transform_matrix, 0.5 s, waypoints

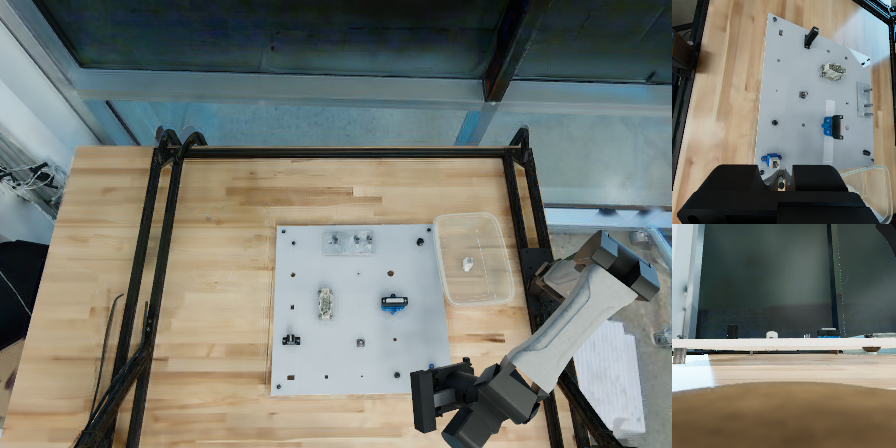R 271 192 106, 45 -27 -85, 8 -94 34, 7. Camera 485 283 1040, -1 -40 -92, -100 0 1
matrix: 0.892 0.077 0.446 0.271 0.217 -0.937 -0.274 0.192 0.397 0.341 -0.852 0.106; gripper: 0.007

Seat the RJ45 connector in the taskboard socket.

matrix: 0.897 0.082 0.435 0.272 0.221 -0.934 -0.281 0.197 0.383 0.348 -0.856 0.101; gripper: 0.000
